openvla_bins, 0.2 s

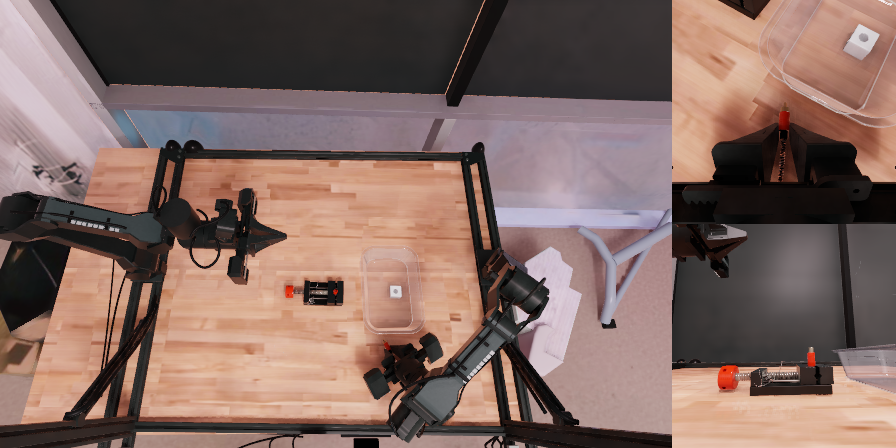R 128 302 956, -33 -16 93, 86 -46 22, 10. Camera 1017, 5 -41 -91

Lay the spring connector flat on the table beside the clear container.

128 130 132 128 128 128 0
